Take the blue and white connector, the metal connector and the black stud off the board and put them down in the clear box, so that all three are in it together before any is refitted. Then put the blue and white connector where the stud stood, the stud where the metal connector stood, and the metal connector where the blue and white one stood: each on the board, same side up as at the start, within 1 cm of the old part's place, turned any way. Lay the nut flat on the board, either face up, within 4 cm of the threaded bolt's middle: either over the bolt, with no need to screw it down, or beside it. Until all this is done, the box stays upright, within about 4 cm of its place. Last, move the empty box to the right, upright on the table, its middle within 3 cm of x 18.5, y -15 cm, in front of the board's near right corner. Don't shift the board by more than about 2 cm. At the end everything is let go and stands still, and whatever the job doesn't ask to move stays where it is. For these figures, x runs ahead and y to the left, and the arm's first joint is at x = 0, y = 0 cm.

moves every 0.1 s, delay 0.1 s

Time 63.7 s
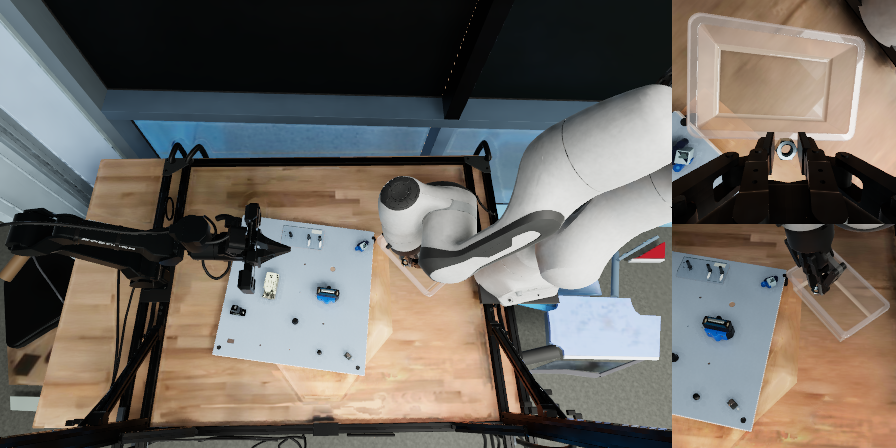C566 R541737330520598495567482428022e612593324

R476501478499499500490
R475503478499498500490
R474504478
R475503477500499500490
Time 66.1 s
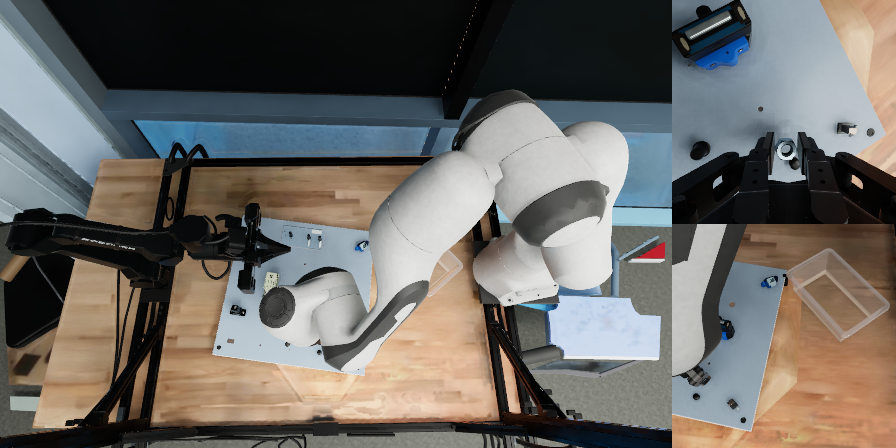C566 R489751288521598497576482437022e558610322

R499506499
R499506499
R499507500
R499506501
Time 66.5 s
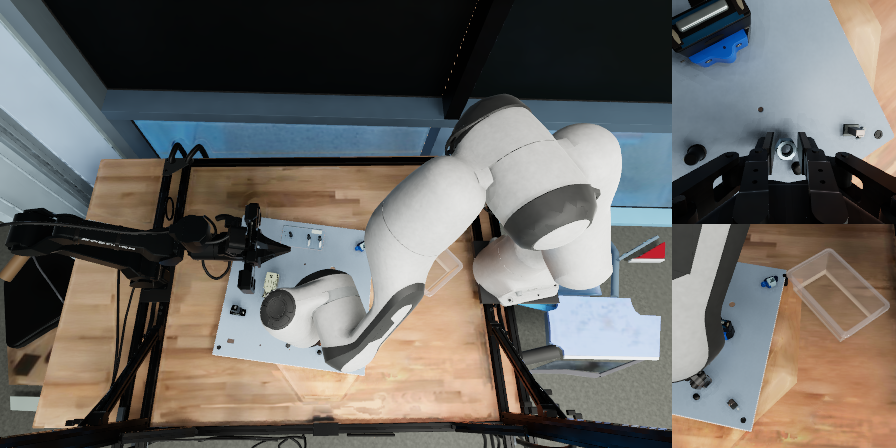C566 R489754288521598497576482437022e556611322

R499503500
hold
R499500499500499501514
R499501500500499500512
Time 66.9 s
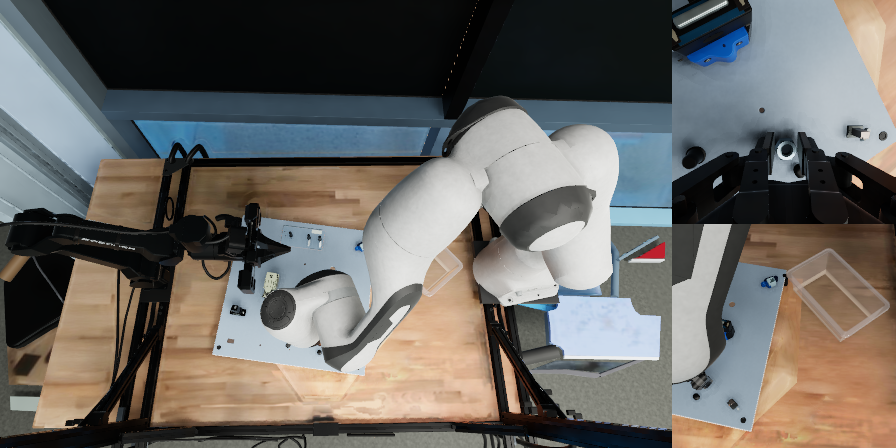C566 R488755288520598497576482437022e555612321

R500501500500500500512
R500500501500500500505
hold
hold
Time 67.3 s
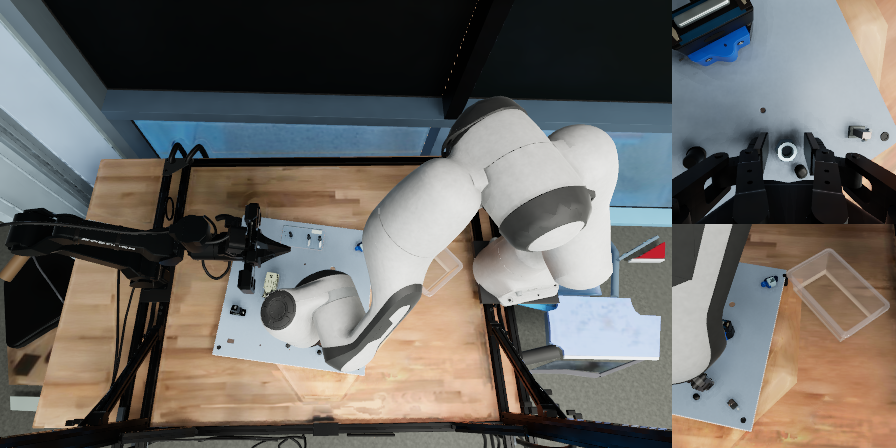C566 R488755288520598497576483437033e556612321

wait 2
R500489500
R500478500
R507465509500502500500
R514462517499503501500
R519474526499502501500
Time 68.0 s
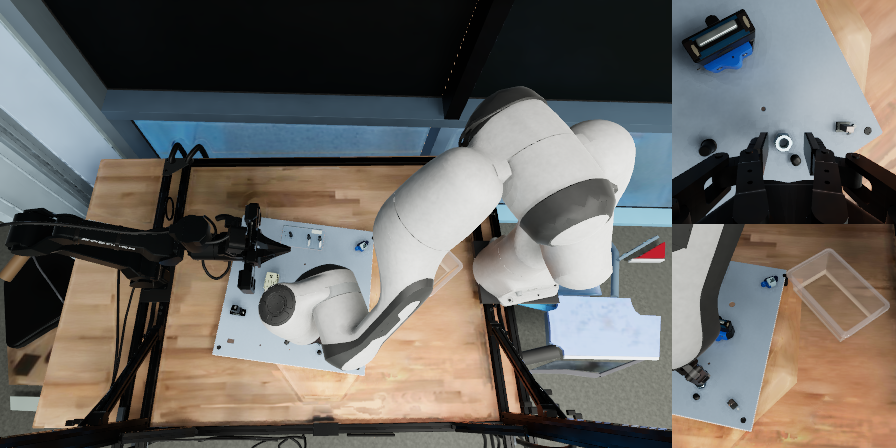C566 R489745290519598497575483436033e561607322

R520486526499502501500
R520496526499503501500
R518497527499503502500
R520497528
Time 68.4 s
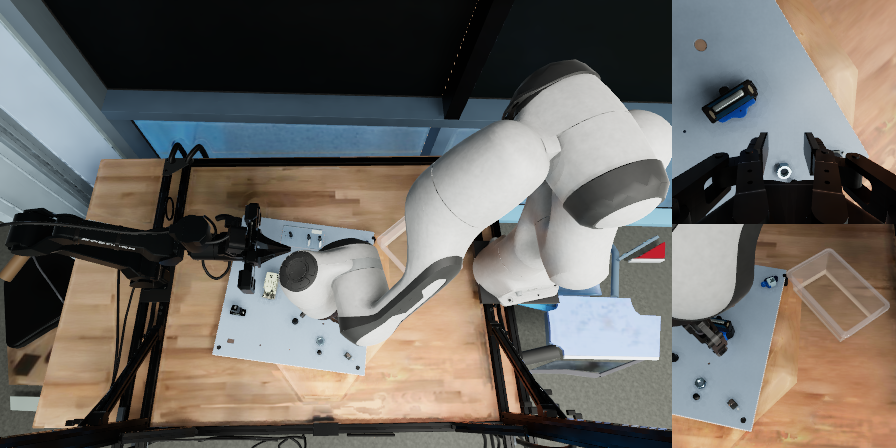C566 R497740301518598496573484434033e573600325

R519499527500502501500
R518501527500503502500
R518501528499502502500
R520502527499502502500
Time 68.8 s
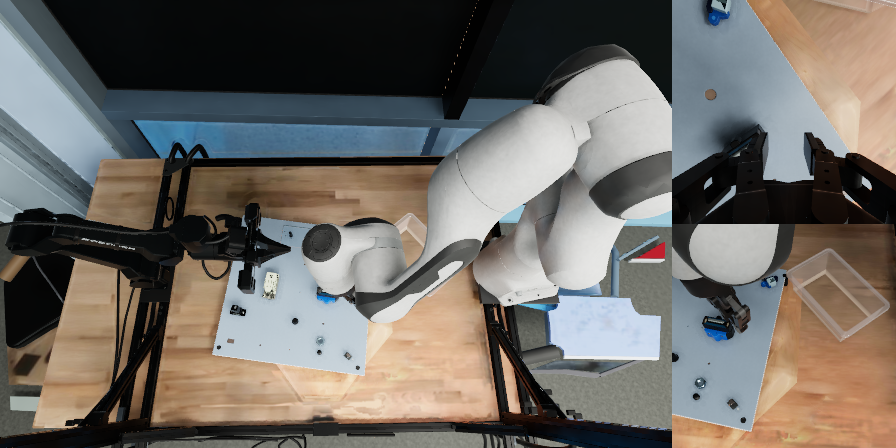C566 R505739312516599495571486431033e581597326

R519501527499503501500
R519502527500503502500
R518501527
R518502527499502502500
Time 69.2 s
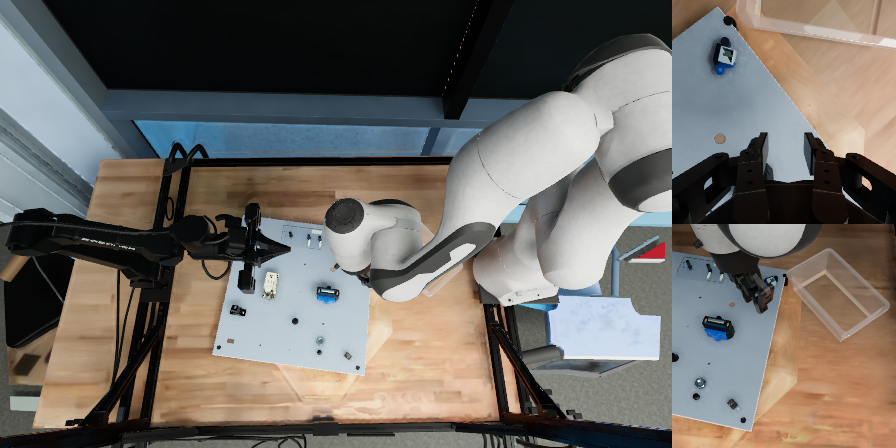C566 R514740324513599495569487429033e588595328

R518502527499503501500
R519501528499502502500
R519501527500502502500
R519501528500502502500
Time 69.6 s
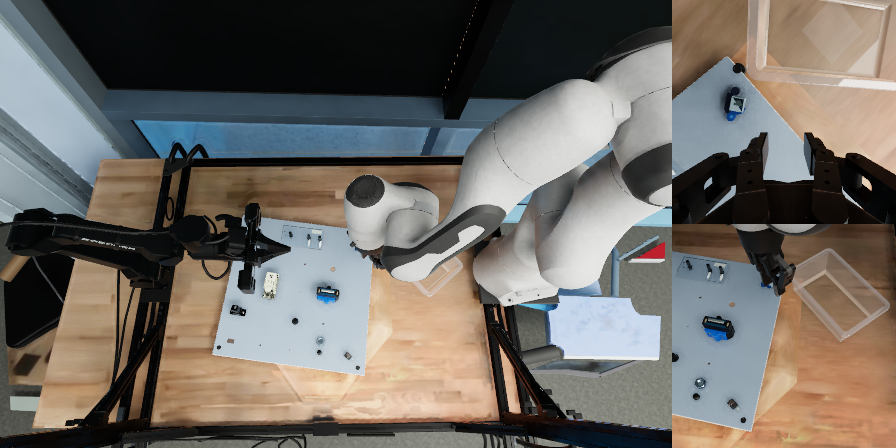C566 R522741335511599493567488426033e594594329

R518502528499502501500
R518502529499502501500
R518501527500502501500
R511501516
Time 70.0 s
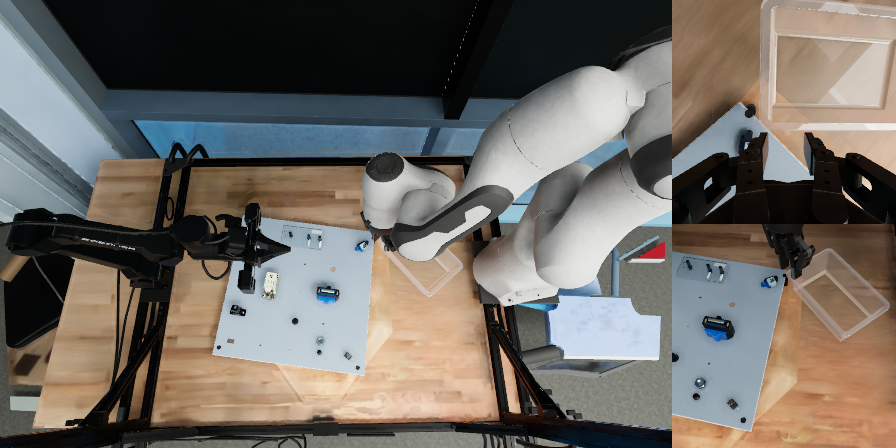C566 R530742346509599492564488424033e598593330

R509501513500501501500
R509501514
R512501518500502501500
R508500512
